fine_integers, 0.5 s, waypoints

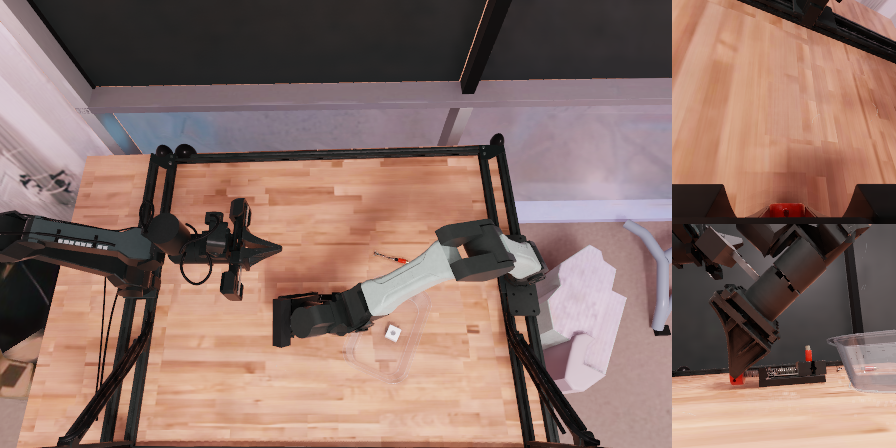R 537 75 31, 75 -27 -60, -1 -92 40, 29. Camera 427 323 1072, 1 -40 -92, -100 1 -1
53683,7504,3137,25046,2201,11436,2864

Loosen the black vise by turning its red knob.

53361,7058,3771,33435,-4877,15260,0
